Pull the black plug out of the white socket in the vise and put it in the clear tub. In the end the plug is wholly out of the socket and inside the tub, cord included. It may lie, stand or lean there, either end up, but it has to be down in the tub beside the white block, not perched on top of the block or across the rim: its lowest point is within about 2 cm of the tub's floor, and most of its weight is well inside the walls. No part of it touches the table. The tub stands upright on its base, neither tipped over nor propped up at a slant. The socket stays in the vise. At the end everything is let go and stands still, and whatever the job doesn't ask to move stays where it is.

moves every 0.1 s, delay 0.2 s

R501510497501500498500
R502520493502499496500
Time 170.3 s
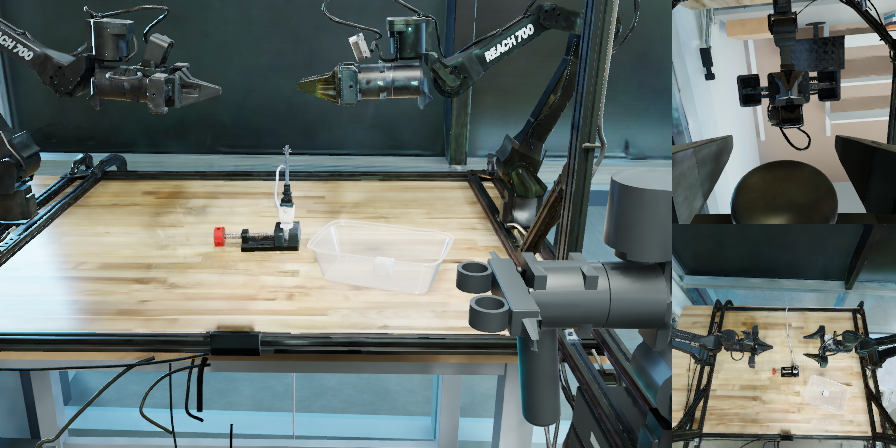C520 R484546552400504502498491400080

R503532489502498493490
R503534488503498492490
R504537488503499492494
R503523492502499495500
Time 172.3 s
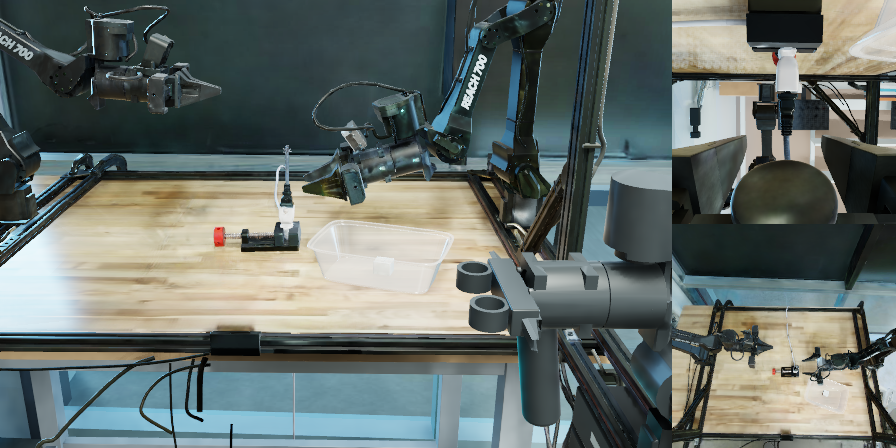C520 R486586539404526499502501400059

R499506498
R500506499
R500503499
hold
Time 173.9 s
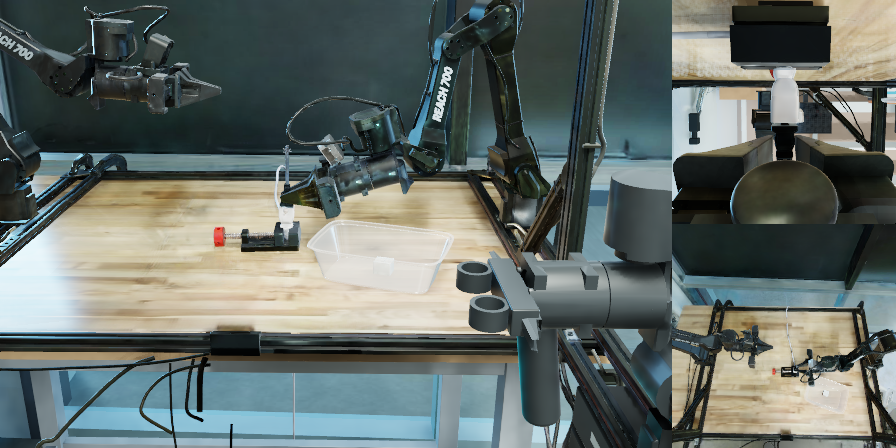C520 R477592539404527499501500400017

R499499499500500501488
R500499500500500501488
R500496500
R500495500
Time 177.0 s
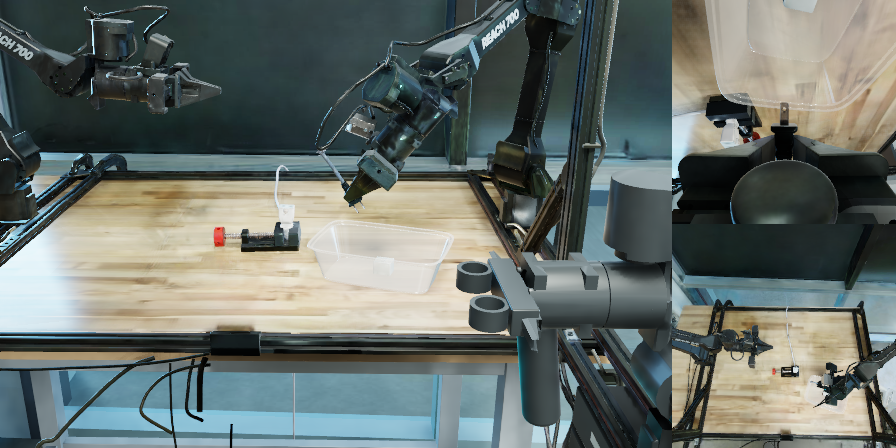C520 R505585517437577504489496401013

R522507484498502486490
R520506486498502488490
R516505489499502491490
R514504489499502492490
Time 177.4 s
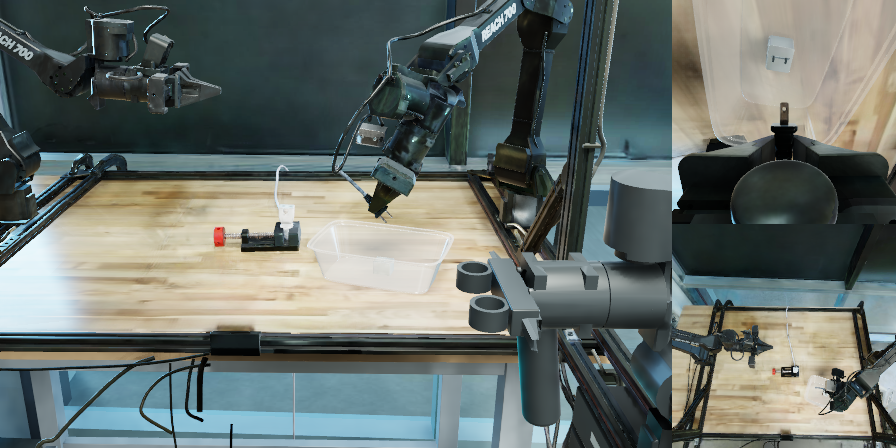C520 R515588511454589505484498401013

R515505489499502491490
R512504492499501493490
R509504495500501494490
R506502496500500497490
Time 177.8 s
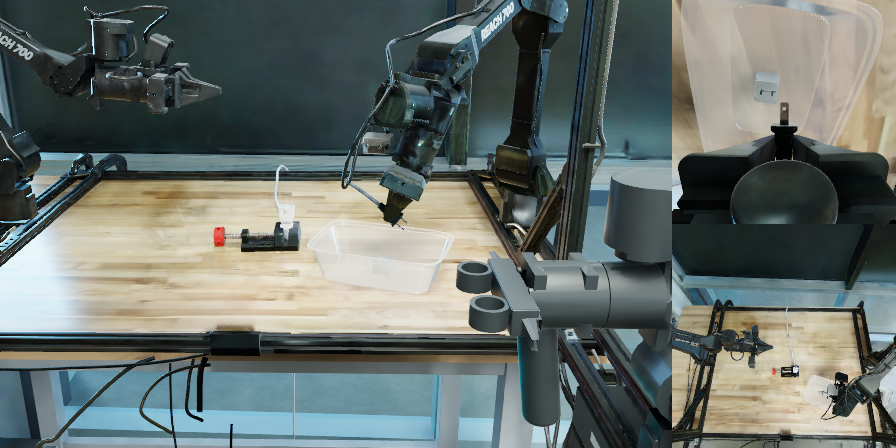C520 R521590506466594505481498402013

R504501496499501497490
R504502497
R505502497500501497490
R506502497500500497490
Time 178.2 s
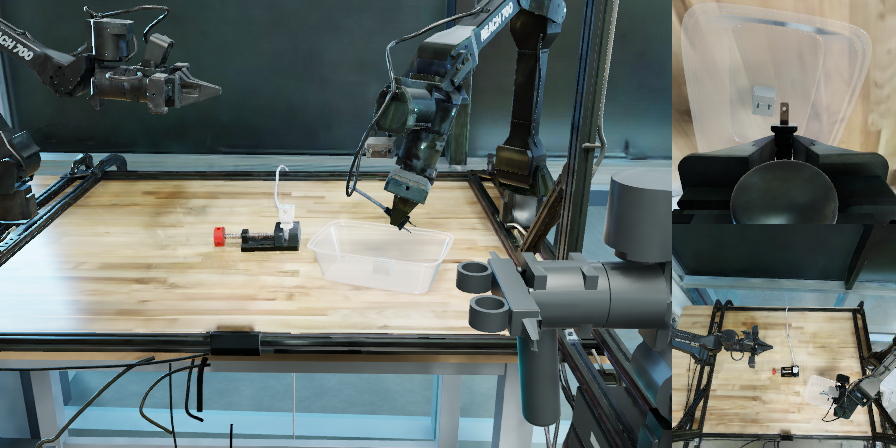C520 R523591504471596504481499402013

R505502496500500497490
R504502497499501497490
R502500498
hold
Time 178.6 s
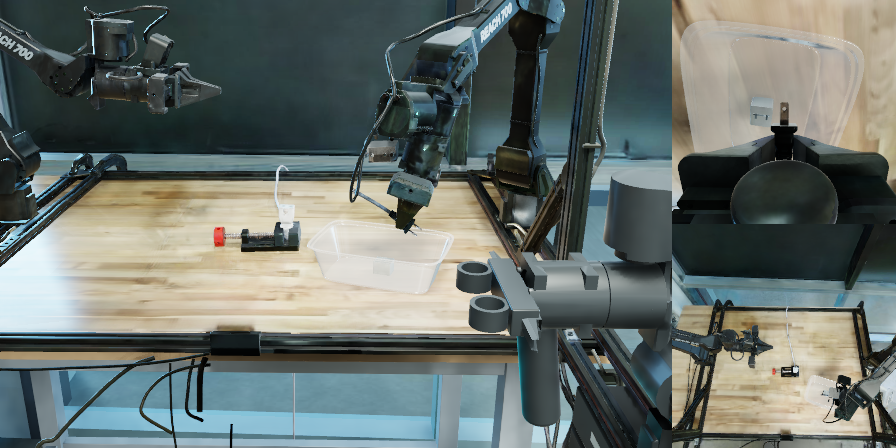C520 R525592503474597505480499402013

hold
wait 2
R501506500500500496490
R501511500499500492490
R501518499497500488490
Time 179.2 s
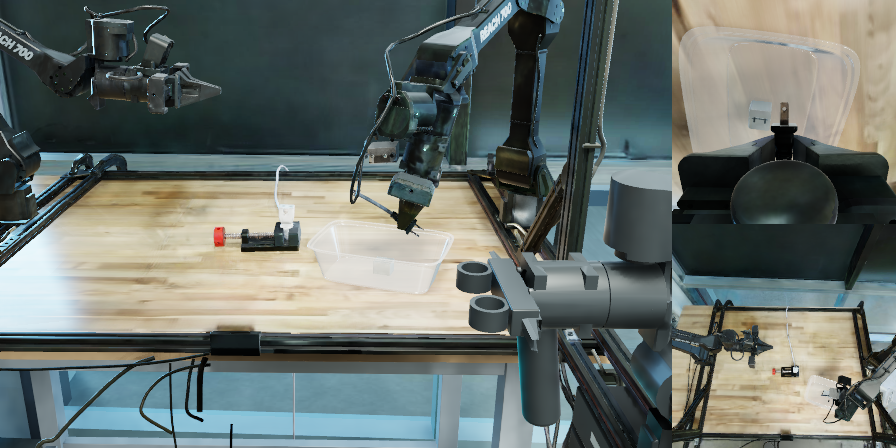C520 R526592502476597504479499402013

R501523499496499485490
R501525499496500483490
R501523499497500485490
R501515499498500490490
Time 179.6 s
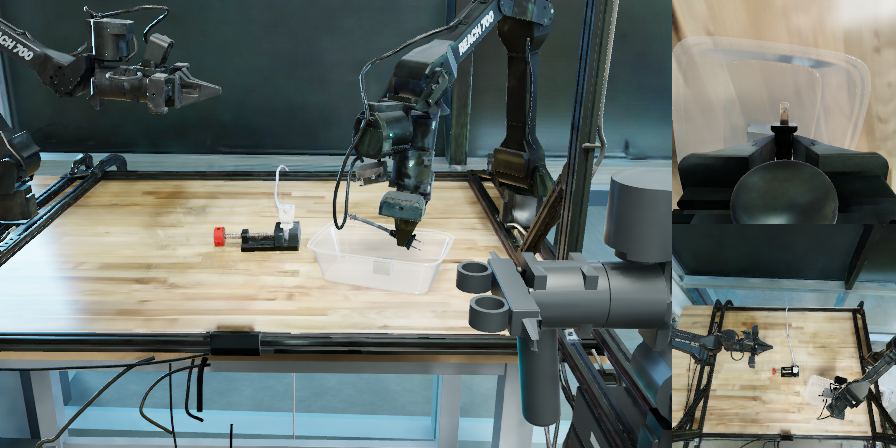C520 R526600502494600501479499402013

R501512500498499492490
R500510499498499493490
R500511500498500494490
R501509500499500495490
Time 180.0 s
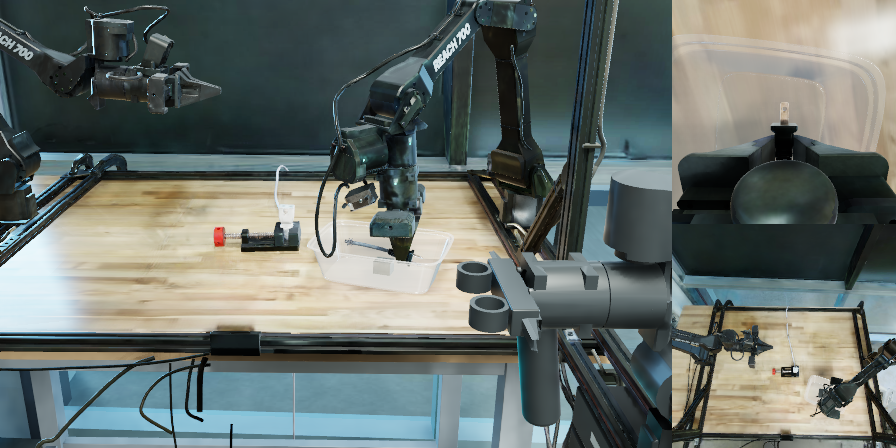C520 R526606502509600498479499402013

R501507499499500496490
R500504499
R500503499
R500505500500499499490
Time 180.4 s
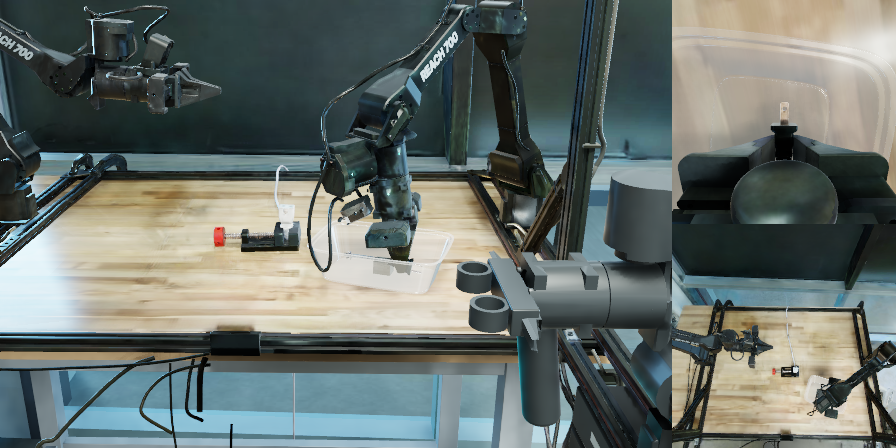C520 R527610502515599496478499402013

R500506500
R501506500
R501503500
hold
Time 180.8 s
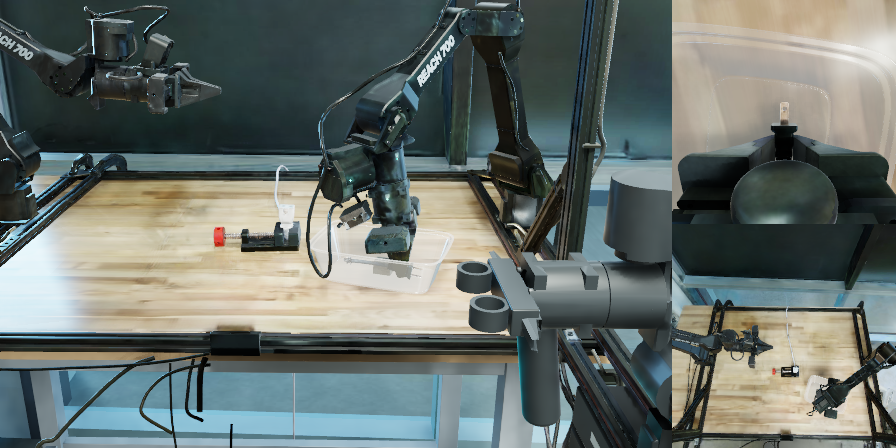C520 R527611502516599496479500402013

hold
hold
R500501500500500499515
R500500499499500500515
R500500500500500500512
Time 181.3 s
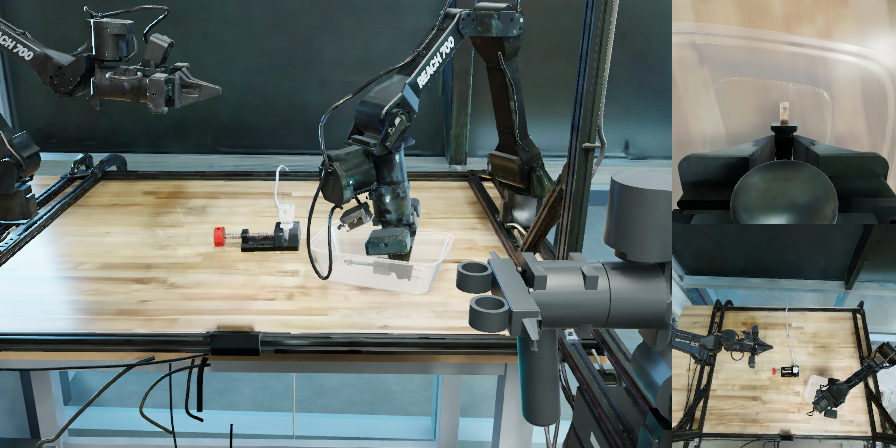C520 R527612502516599496479500402014

hold
hold
hold
hold
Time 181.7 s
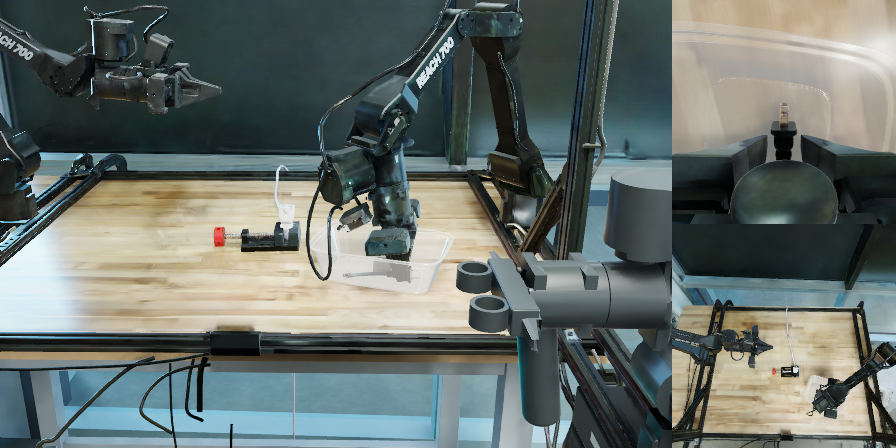C520 R527612502516599496479499402026

R499492500500500501500
R499485500500501502500
R500471500501500505500
R499461500501500507500
R499454500502500509516
R499453501502500512516
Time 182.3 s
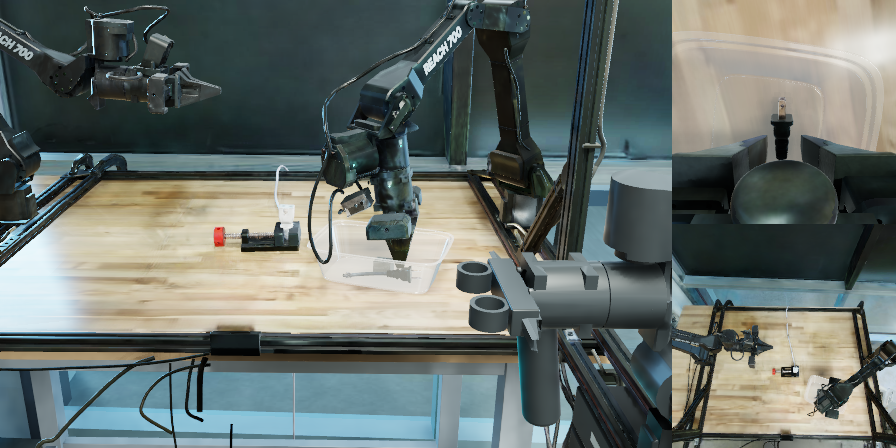C520 R526604502512599496479499402026

R500464501502500510518
R500474501502500508509
R500488500501501504505
R500496500
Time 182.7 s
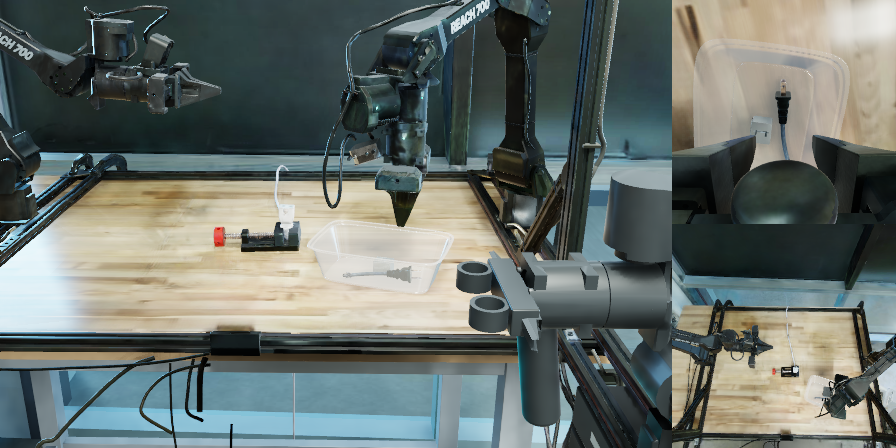C520 R526588502499600499479499402047

hold
hold
hold
hold
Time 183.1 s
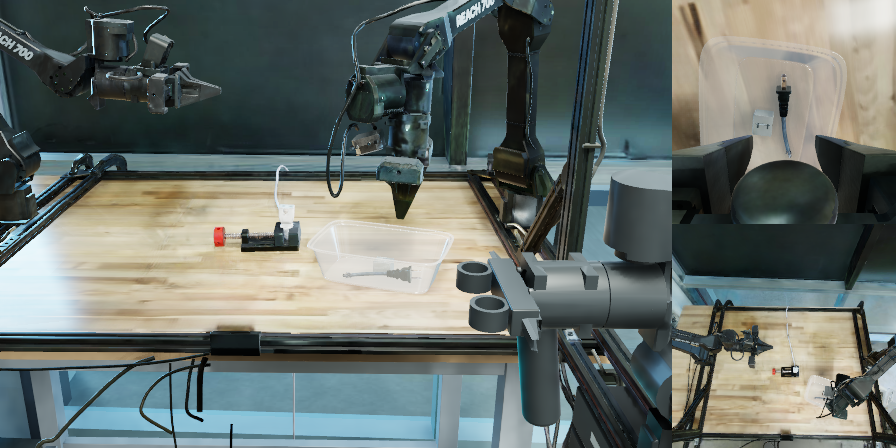C520 R526586502496600500479499402049

hold
hold
hold
hold
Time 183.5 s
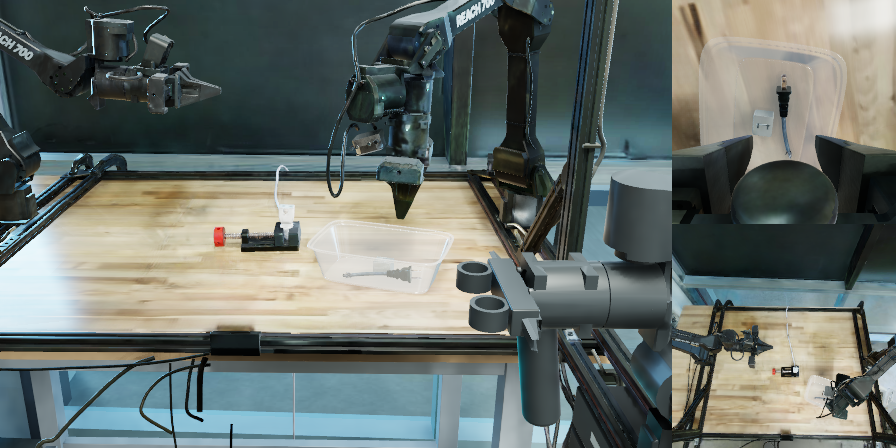C520 R526586502496600500479499402049

hold
hold
hold
hold
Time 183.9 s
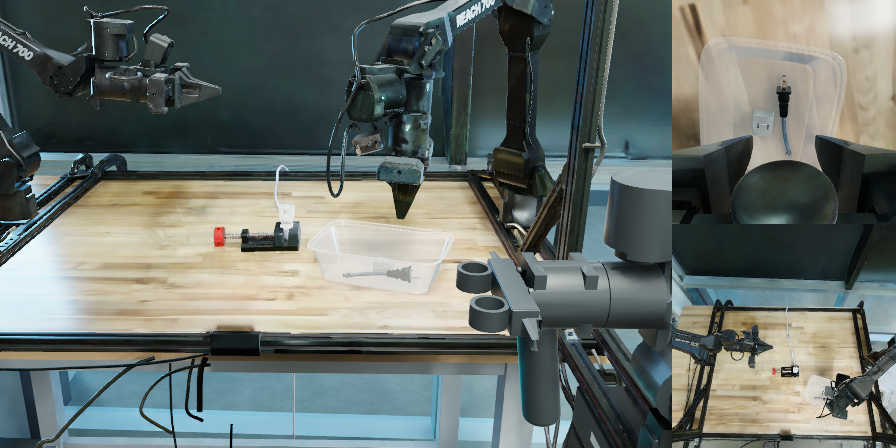C520 R526586502496600500479499402049

hold
hold
hold
hold
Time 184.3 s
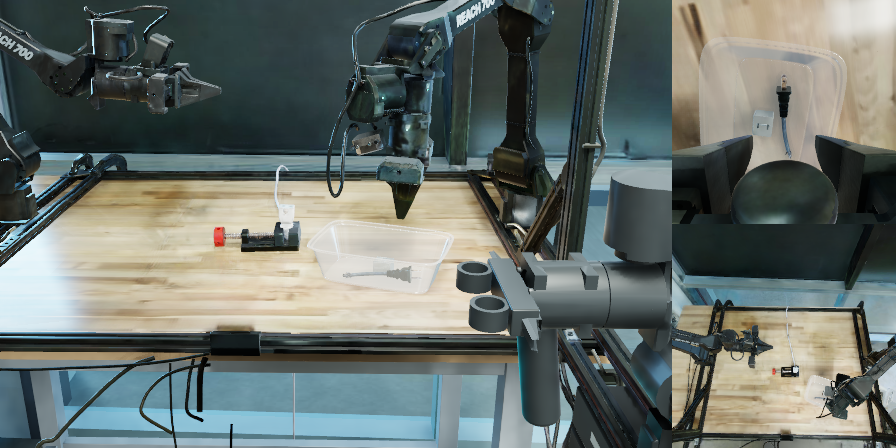C520 R526586502496600500479499402049

done
